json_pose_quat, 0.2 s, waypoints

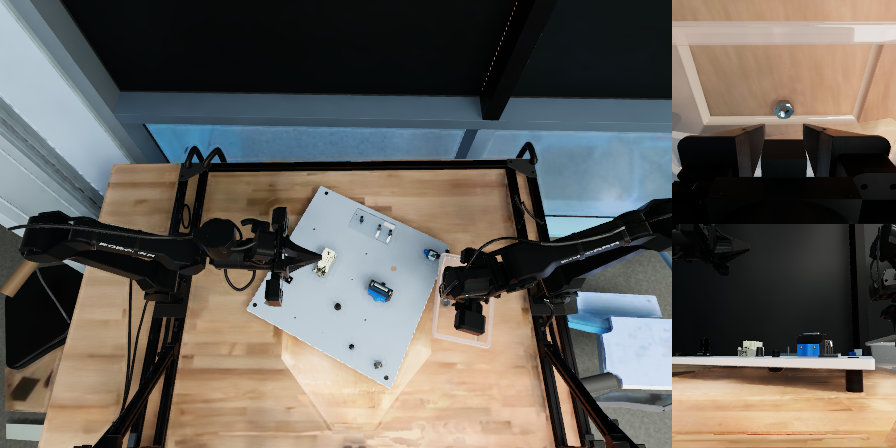R 222 28 58, 28 -4 -96, 19 98 2, 32. Camera 480 311 1054, 2 -43 -90, -100 -1 -2
{"arm": {"position": [0.222, 0.028, 0.058], "rotation": [0.140, 0.098, 0.985, -0.004], "gripper": 0.032}}

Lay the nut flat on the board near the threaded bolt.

{"arm": {"position": [0.222, 0.027, 0.053], "rotation": [0.141, 0.101, 0.985, -0.004]}}
